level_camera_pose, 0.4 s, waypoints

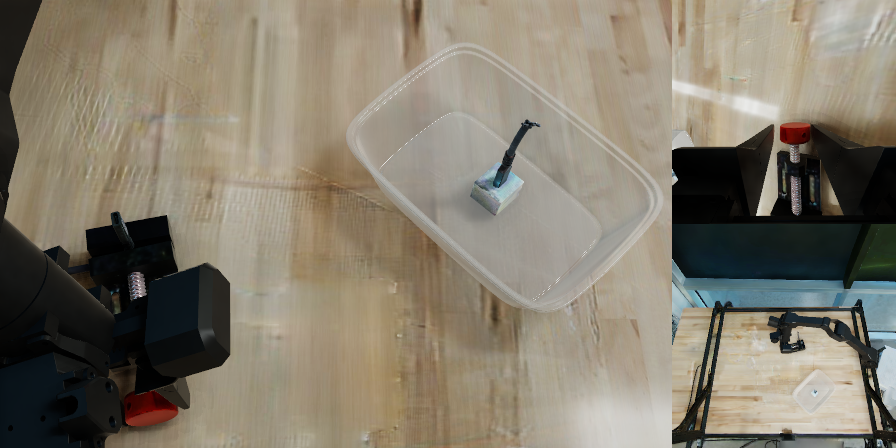R -120 528 147, 38 91 -18, -92 35 -17, 43. Camera 556, 1 88 47, 100 -1 0
R470632287538591482408535483043

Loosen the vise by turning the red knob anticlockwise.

R470632287533592481406530483042
